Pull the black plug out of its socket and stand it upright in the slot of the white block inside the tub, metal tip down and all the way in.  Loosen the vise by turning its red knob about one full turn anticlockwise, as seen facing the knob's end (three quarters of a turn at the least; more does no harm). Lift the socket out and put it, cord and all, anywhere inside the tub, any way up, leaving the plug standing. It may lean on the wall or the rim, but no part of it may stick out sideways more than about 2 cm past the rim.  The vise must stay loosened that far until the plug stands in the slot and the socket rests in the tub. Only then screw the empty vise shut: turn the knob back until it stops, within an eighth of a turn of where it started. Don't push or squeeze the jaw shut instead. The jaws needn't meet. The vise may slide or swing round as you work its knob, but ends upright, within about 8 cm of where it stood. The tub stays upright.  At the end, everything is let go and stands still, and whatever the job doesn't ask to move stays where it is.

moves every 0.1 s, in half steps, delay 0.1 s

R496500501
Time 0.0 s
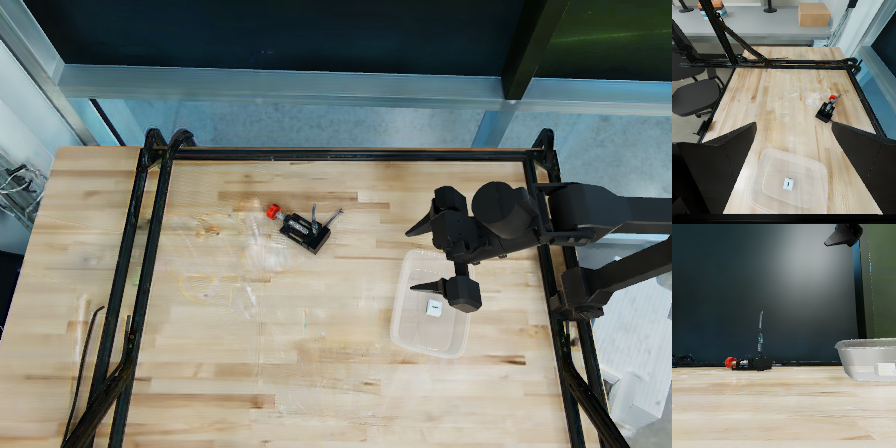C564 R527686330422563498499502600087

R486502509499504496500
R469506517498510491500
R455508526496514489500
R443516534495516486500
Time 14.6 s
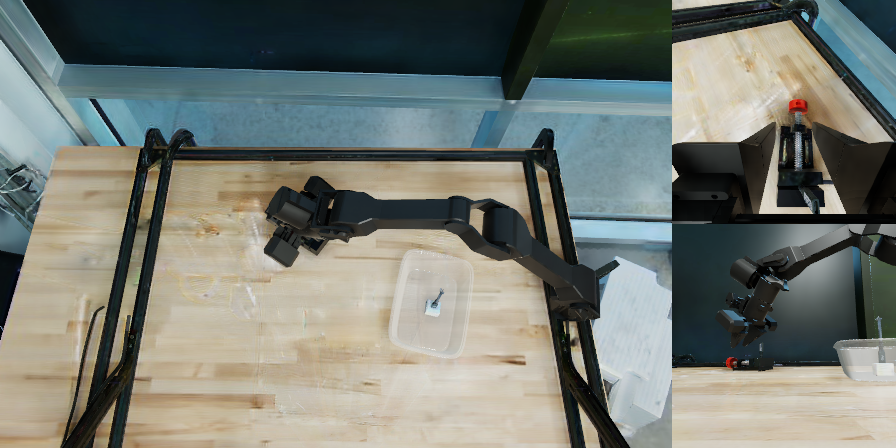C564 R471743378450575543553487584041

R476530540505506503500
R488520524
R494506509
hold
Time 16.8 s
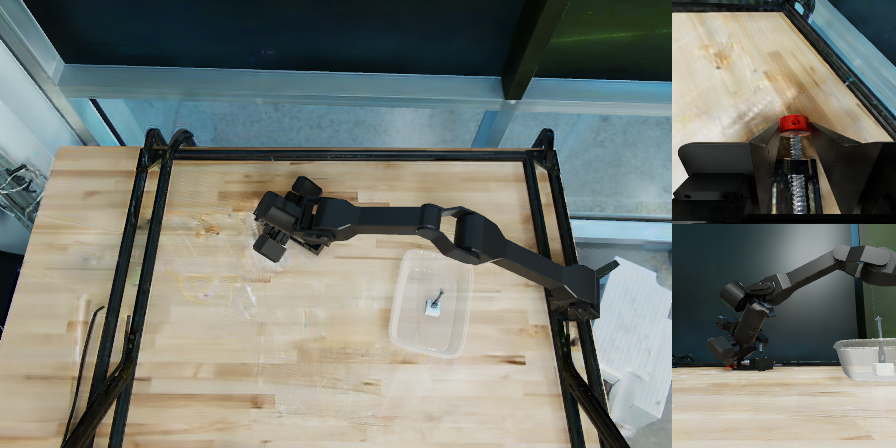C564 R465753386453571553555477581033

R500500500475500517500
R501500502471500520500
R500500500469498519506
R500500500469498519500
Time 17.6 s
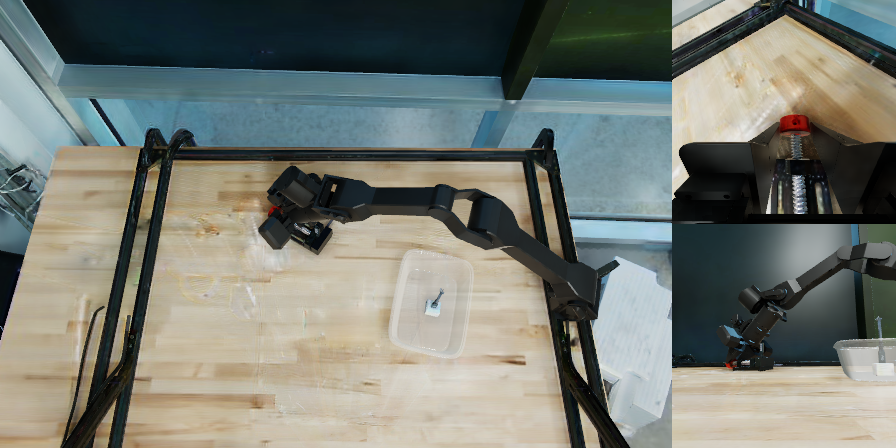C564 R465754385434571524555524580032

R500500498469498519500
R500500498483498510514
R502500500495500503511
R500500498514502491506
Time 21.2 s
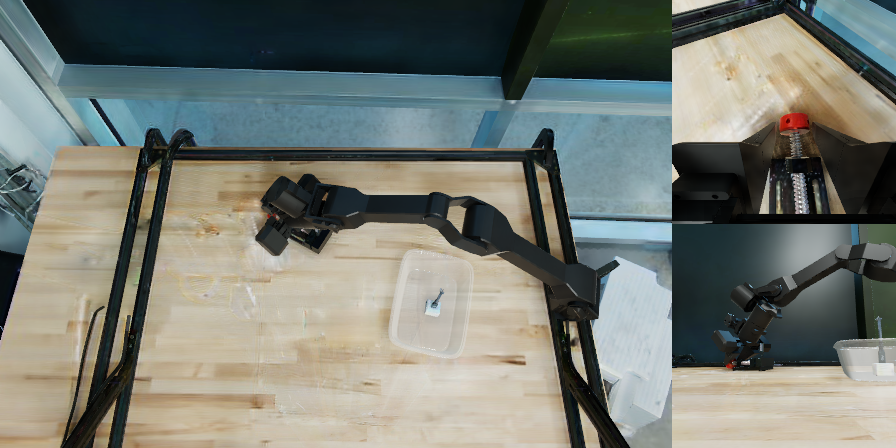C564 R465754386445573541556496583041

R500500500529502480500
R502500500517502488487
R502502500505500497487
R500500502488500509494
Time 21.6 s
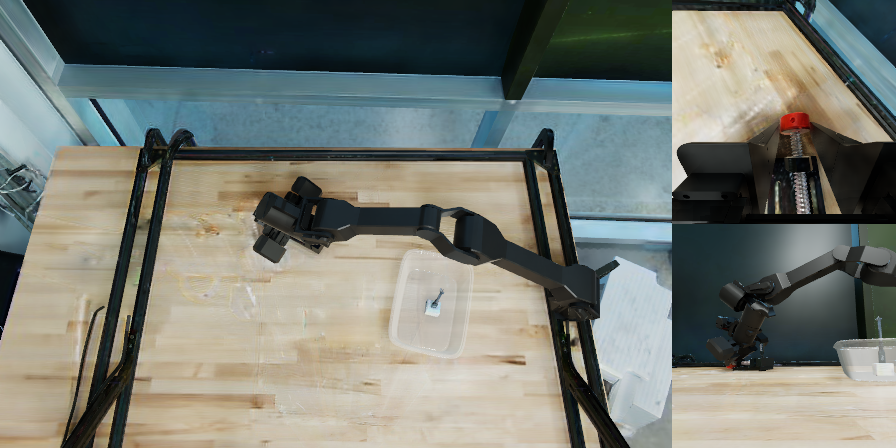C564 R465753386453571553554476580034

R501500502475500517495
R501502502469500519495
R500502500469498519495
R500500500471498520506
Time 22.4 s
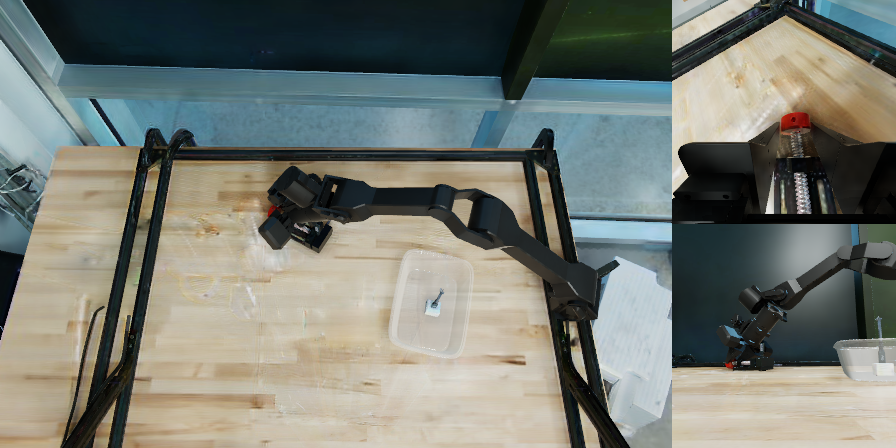C564 R465754385435571526555521581033

R500500500470498522500
R500500500483500512514
R502500500495500503510
R502500500500500498506
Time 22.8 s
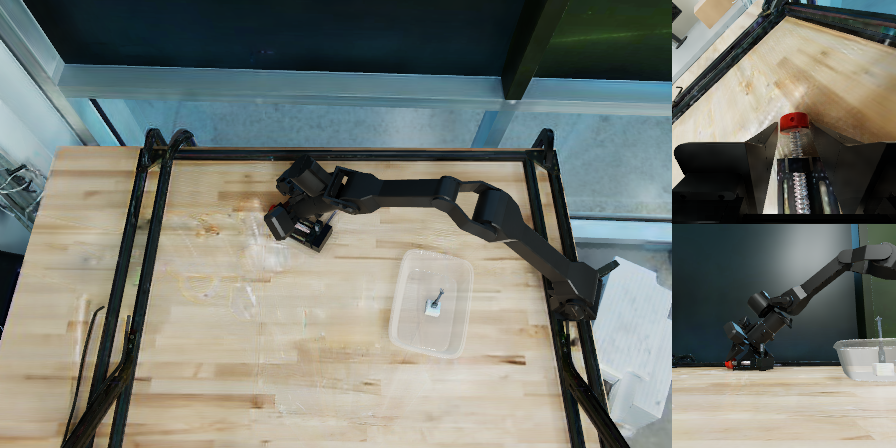C564 R464754385427567515552540575042

R500498500500500500495
R500498500500500500506
hold
hold
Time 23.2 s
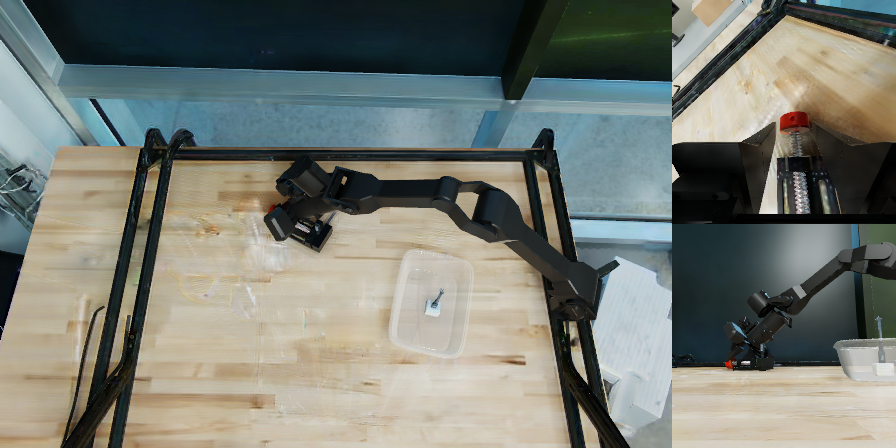C564 R464754385428568515552539576041

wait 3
R498500501512502493500
R495500505525502483500
R495498503532502479500
R500500502531500481500
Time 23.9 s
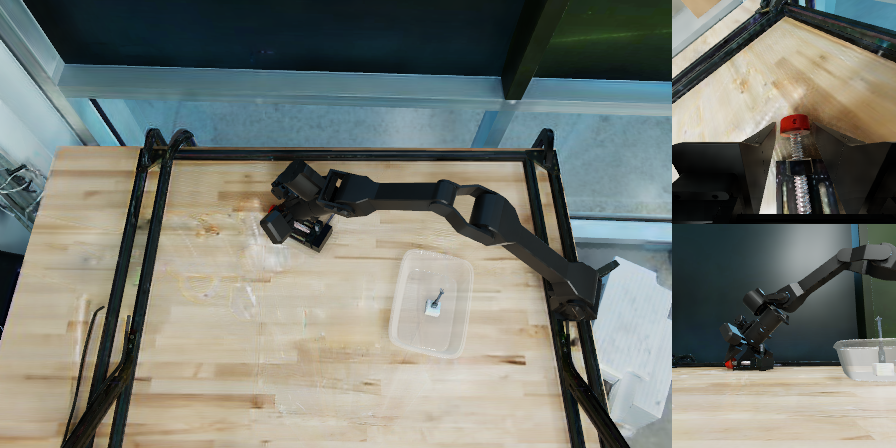C564 R464754386434571524555524580041

R502502500529500480500
R500502500529502480500
R500500500530502478500
R500498500530500478500
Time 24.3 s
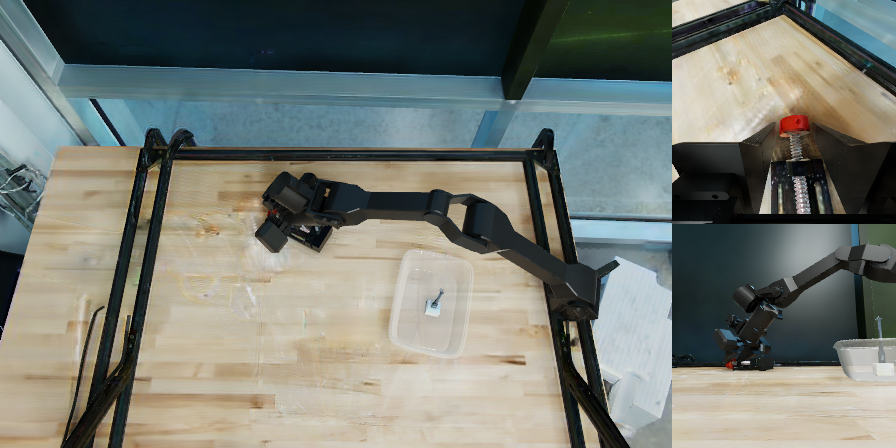C564 R464754386444573539557499582041

R502500500529500480500
R502500500531502481500
R500500500517502488487
R500498500505500497487
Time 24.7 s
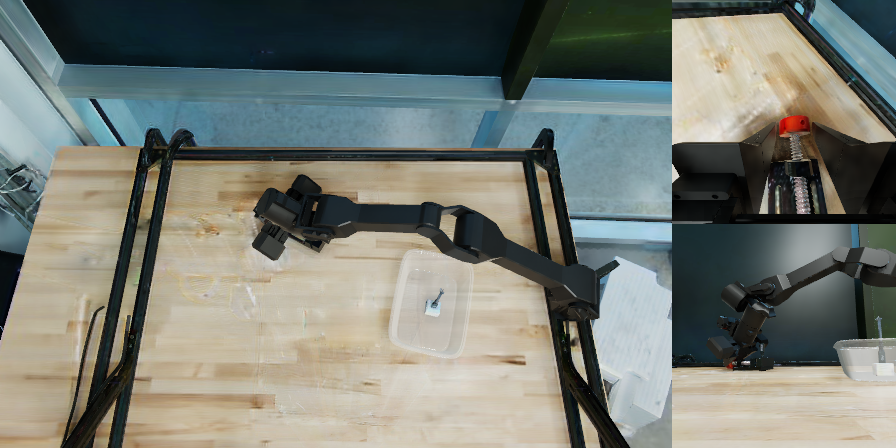C564 R464753387452571552555478581038

R500500502488500509494
R500500502475500517495
R500498502468500521495
R500500500468498521495
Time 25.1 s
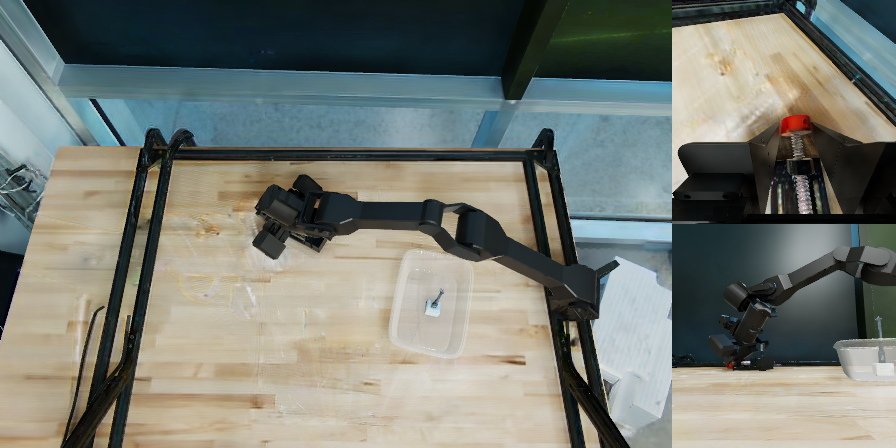C564 R464753386448573545556489582033

R500500500471498520505
R500502498471498520500
R500502500471500520500
R500500500469500519500
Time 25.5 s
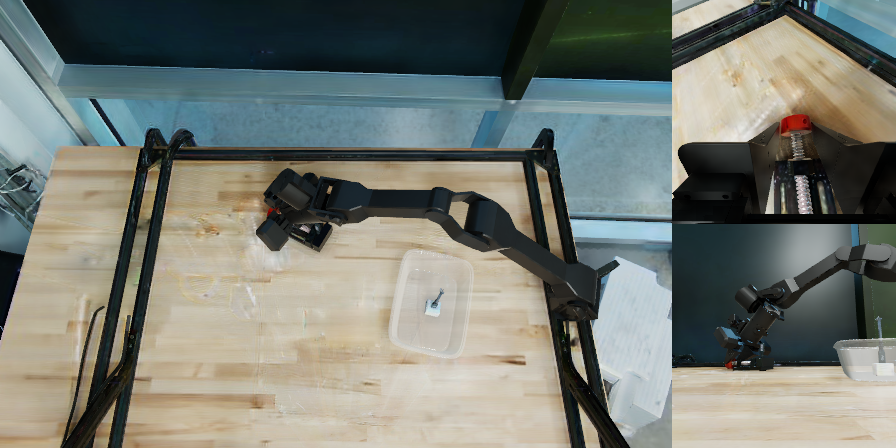C564 R464754386437572529555515582033

R500500498469498519500
R502502500470498522500
R500500498483498512514
R500500500495500503510
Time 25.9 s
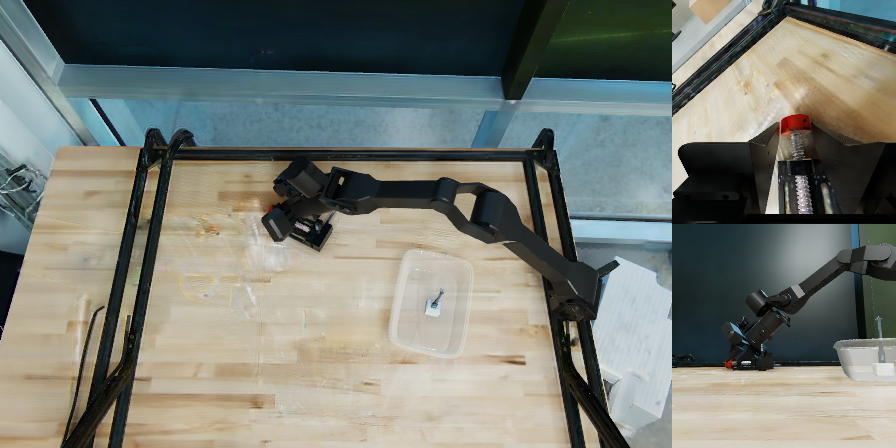C564 R464754386428568515552539576035

R500498500512502491506
R500500498525500483494
R500500500531500481506
R500500500531502481500
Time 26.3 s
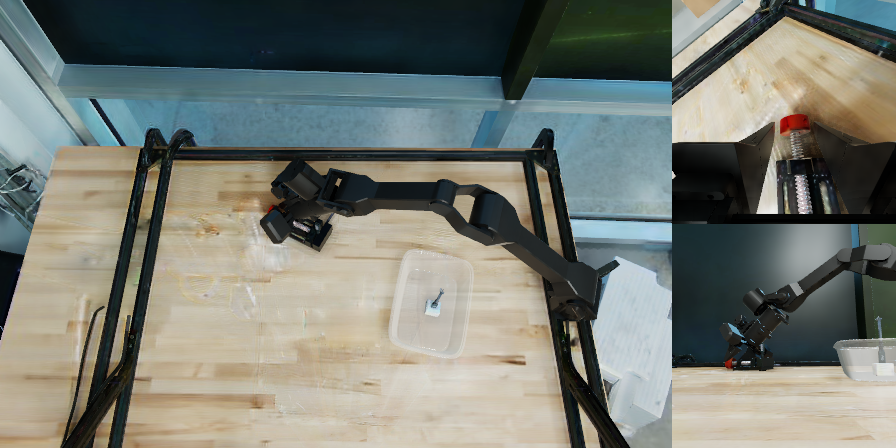C564 R464754386432570522554527579043

R501502502530502478500
R502500500530502478500
R500500500531500481500
R501500502531502481500
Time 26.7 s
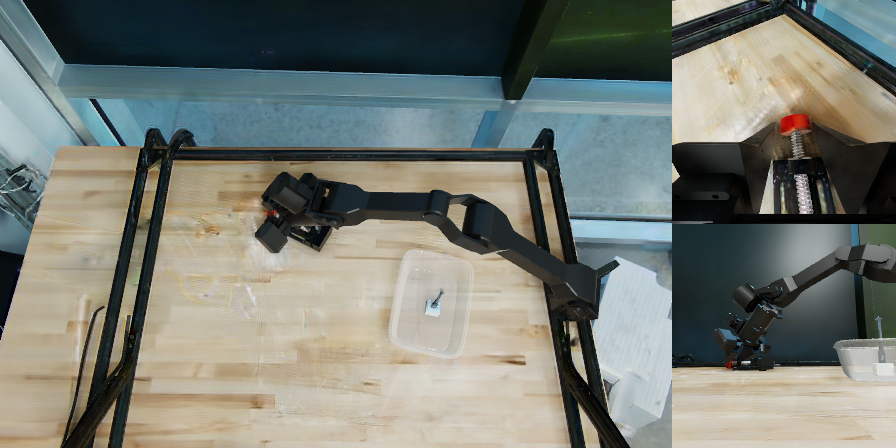C564 R464754386443573537556502583041

R500500500529500480500
R501500502530502478500
R500500500517500488487
R500500500505500497487
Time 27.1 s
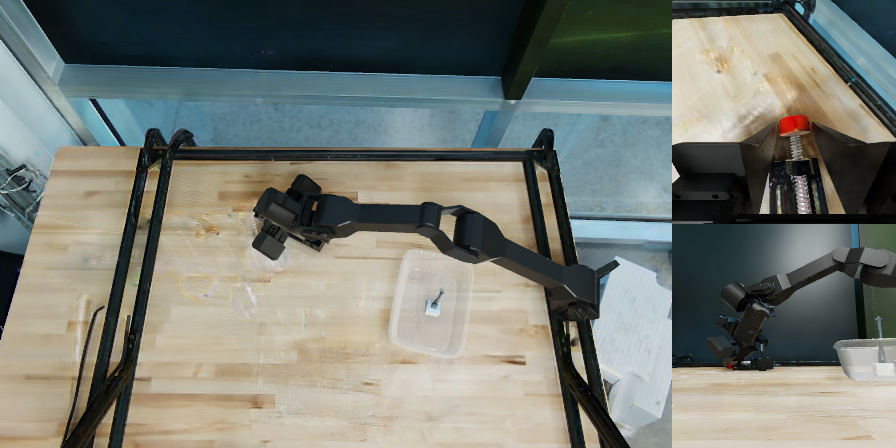C564 R464753387452571552555478581037

R500504498486500509494
R501502502475500517495
R500502502469500519495
R500502500469498519495
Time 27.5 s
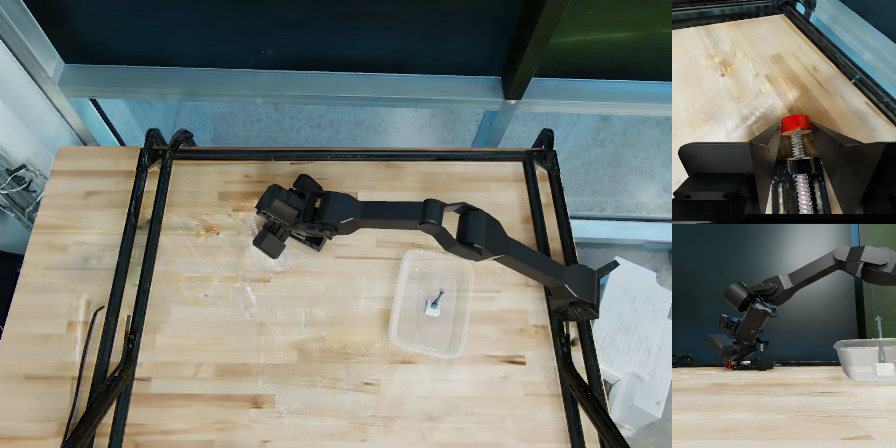C564 R464753386448572545556489582033

R500502498469498519506
R502504499471498520500
R500500500470500522500
R500500498469498519500
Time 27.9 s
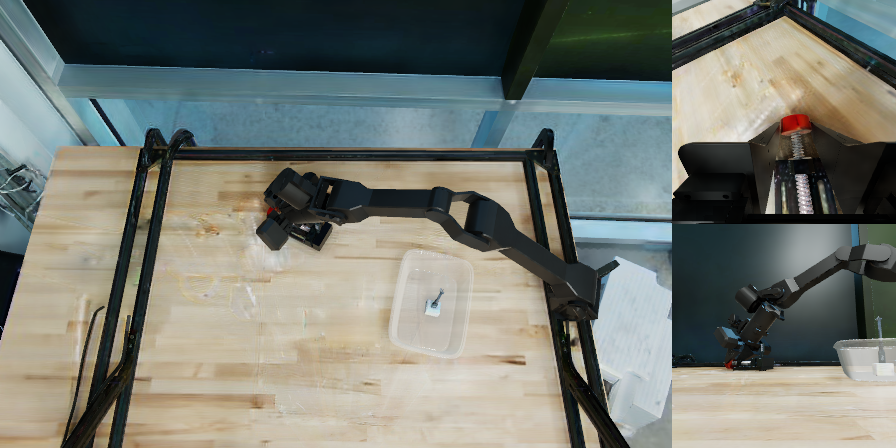C564 R464754386436572528555518581033

R500500500469498519500
R500502498471498520500
R500500498483500512514
R500498500495500503510
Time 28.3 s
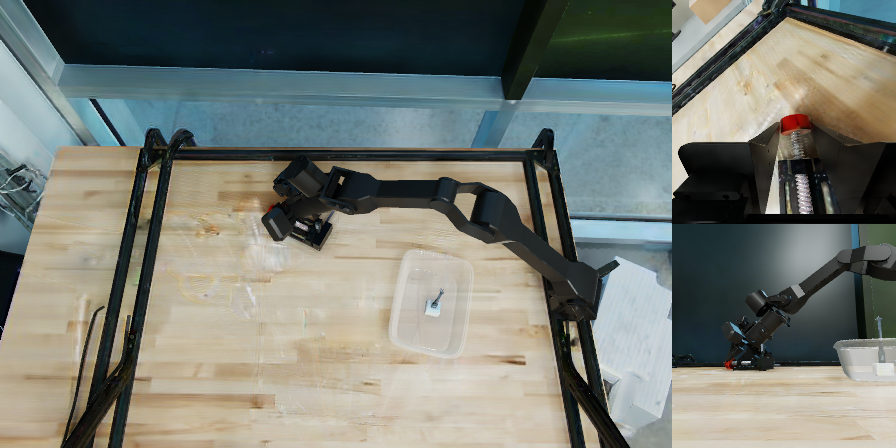C564 R464754386428568515552538576035

R500500498512500491505
R500500500525502483495
R500502500529502480506
R500500500529502480500
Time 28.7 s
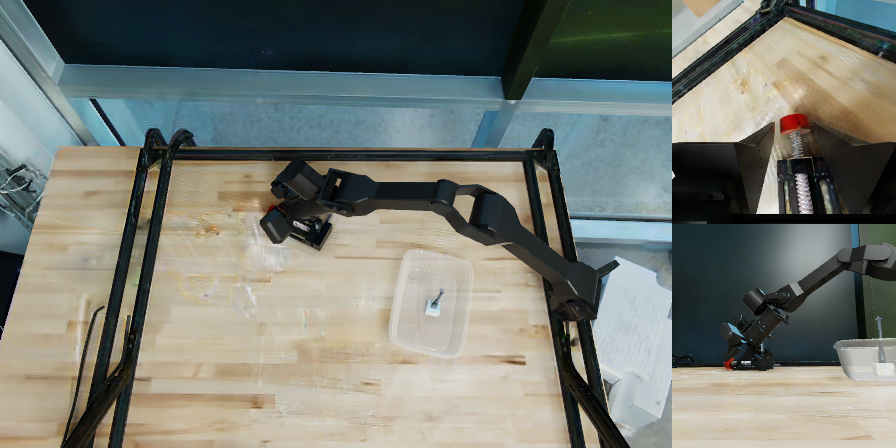C564 R464754386433570522555527579043

R502502500530500478500
R501500502532500479500
R500500500531500481500
R500502500529502480500
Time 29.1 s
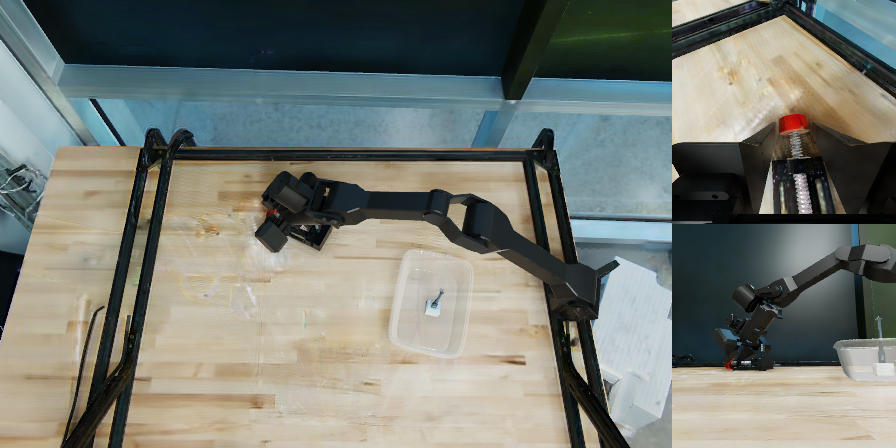C564 R464754386443573537556502583041

R502502500529502480500
R502498500531502481500
R502502500517500488487
R500502500505500495487
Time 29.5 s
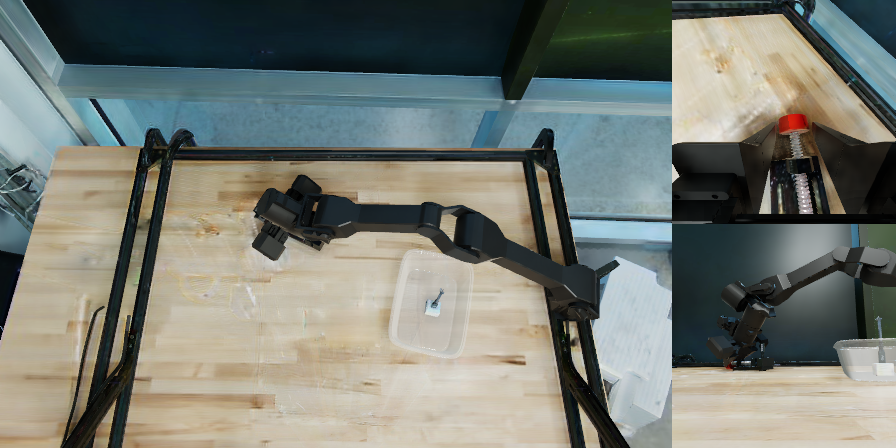C564 R464753386453571553554476581035

R500500502486500509494
R500500500475500517495
R500500500469500519495
R498500500471498520495
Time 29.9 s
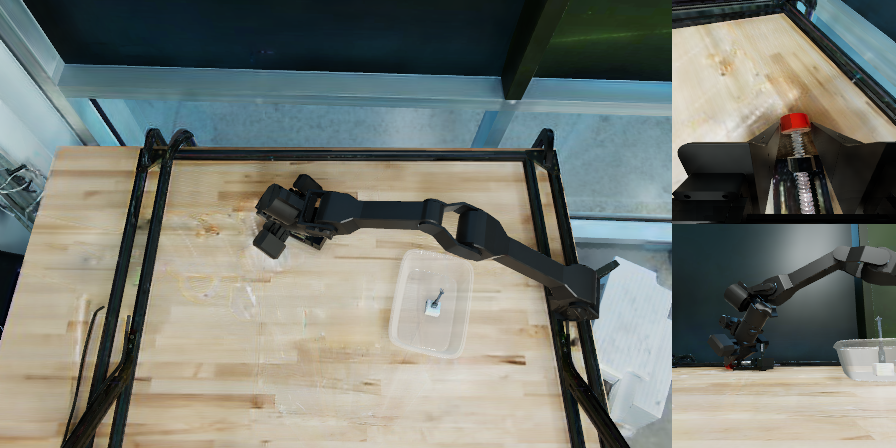C564 R464753386448573545556490582034

R500500502470498522505
R500502498470498522500
R500498498469500519500
R500500498469500519500
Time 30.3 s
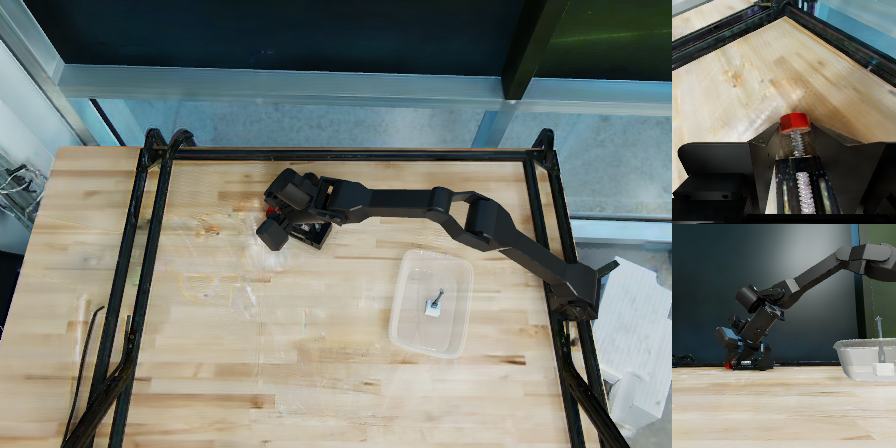C564 R464754386437572529555515582033

R500500500469498519500
R500500500470498522500
R500502500483500512514
R500502498495500503510
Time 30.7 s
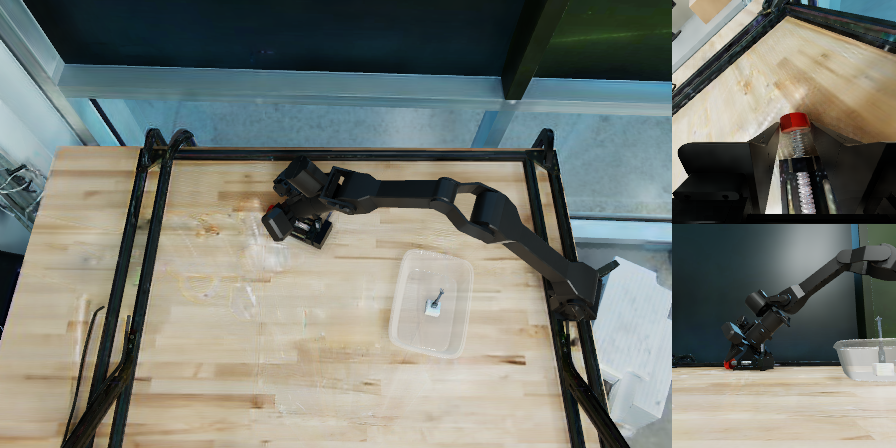C564 R464754386428568515552539576035

R500498498500500498506
R500498498500500500494
R500498500500500500506
hold
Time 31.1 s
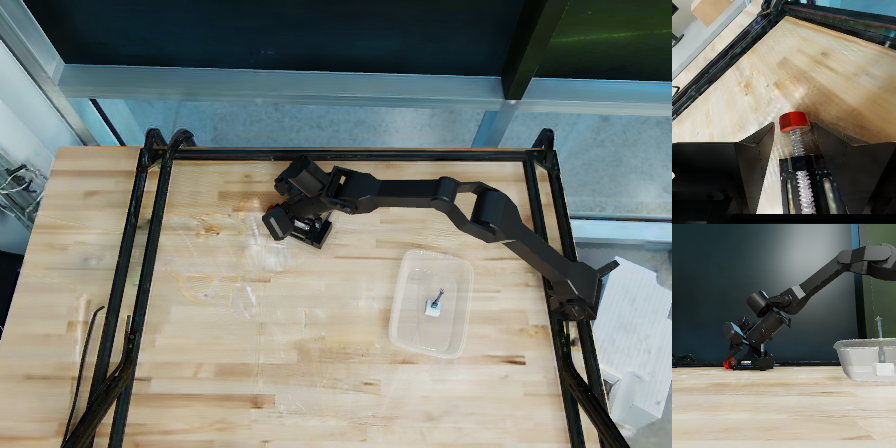C564 R464754385428568515553539576043

hold
hold
hold
R497502503512500493500
R492502506524500485500
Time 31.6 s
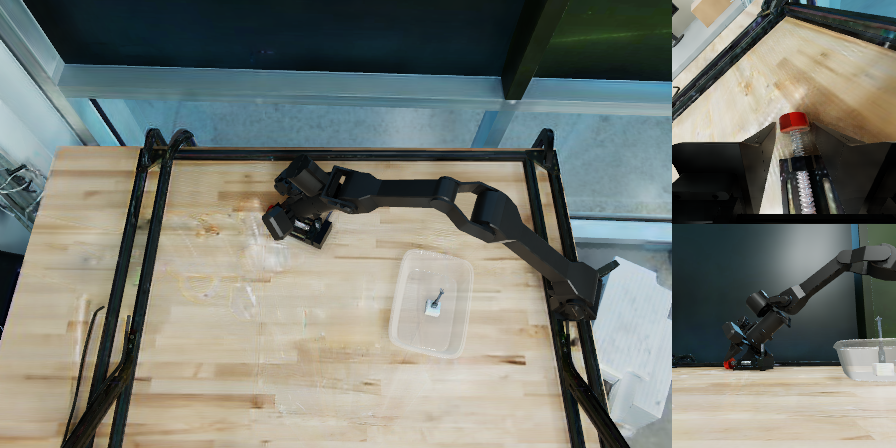C564 R464754386428568516553538576041

R495500503531502481500
R500498502532502479500
R502500500530502478500
R502502500530502478500
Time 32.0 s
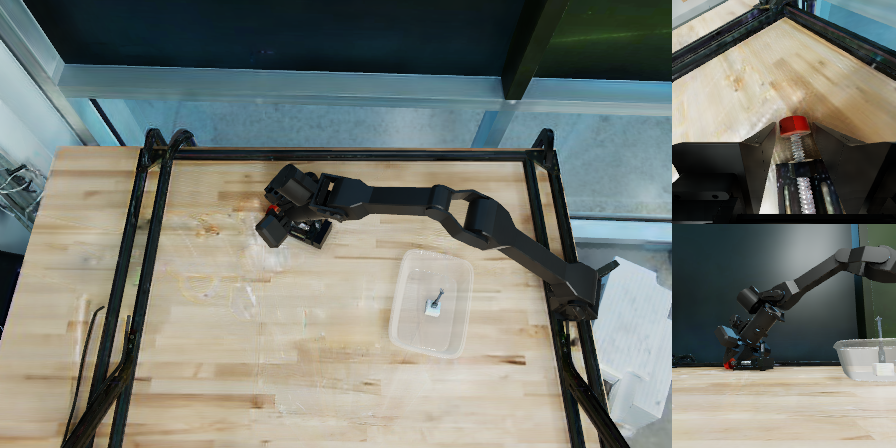C564 R463754387438572530556515582041

R502502500529502480500
R501502502529500480500
R500502500530500478500
R500498500532502479500
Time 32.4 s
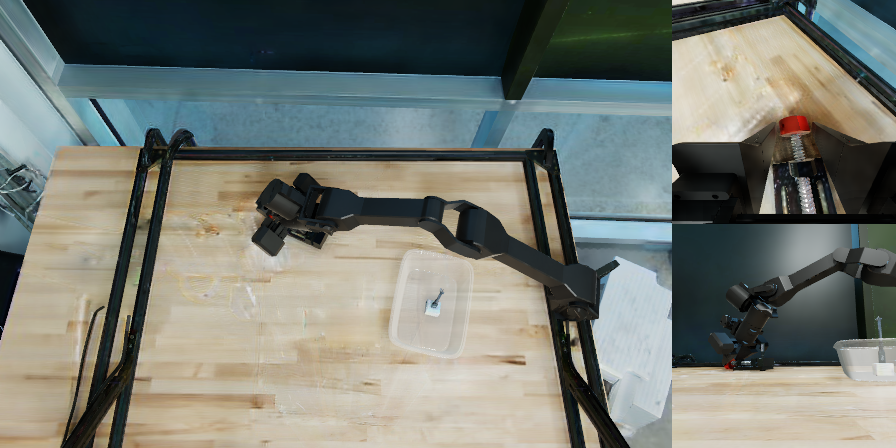C564 R463754387448573545556490582041

R501498502517502488487
R500500502505500497487
R498500501486500509494
R500500502475500517495
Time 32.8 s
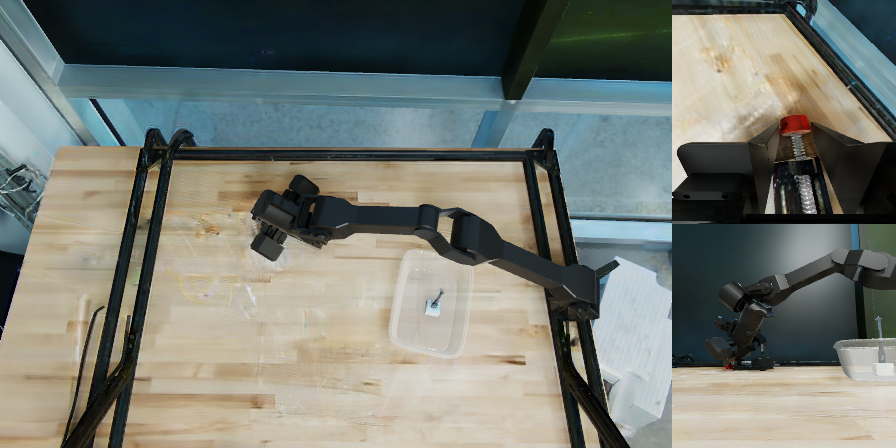C564 R463753387452571551554478581034

R500500500469500519495
R499500498469498519505
R500500498469498519500
R500500500470498522500
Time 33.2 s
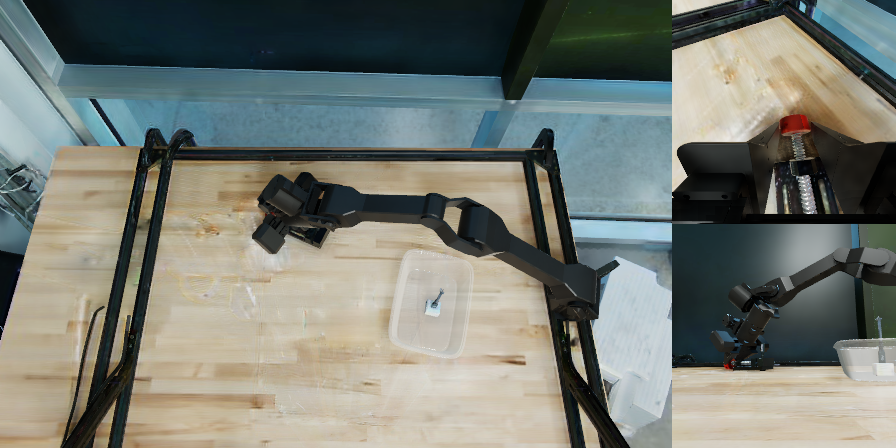C564 R463754387443573537556502583034

R500500500470498522500
R500500498471498520500
R500500500469500519500
R500500500469500519500
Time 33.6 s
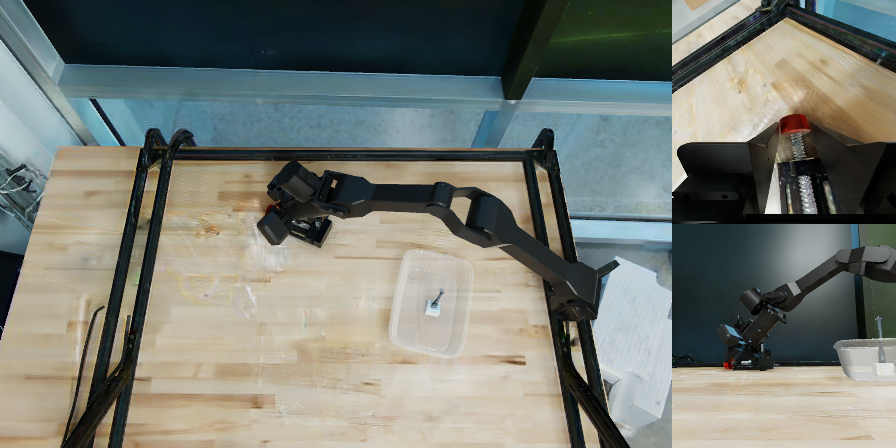C564 R463754386432570522554527580034

R502500500483500512514
R500500500495500503509
R500500500514500491505
R500500500525500483494
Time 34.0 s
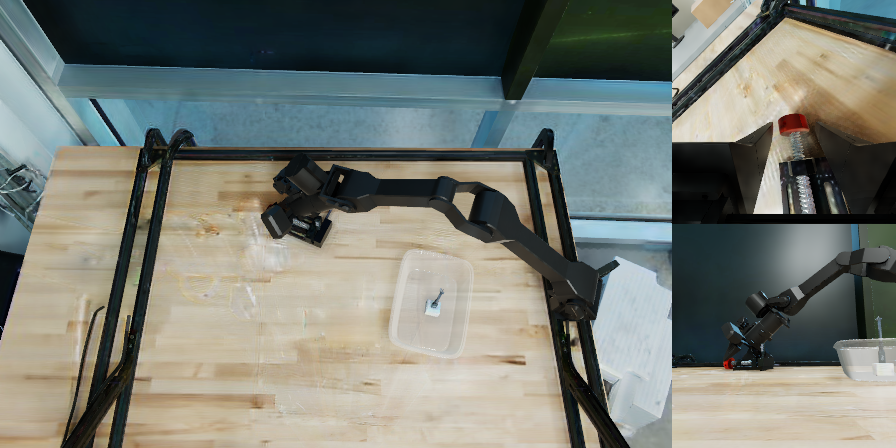C564 R463754386428568516553538576043

R500502498529500480505
R500500498529502480500
R501500502532502479500
R500500500532502479500
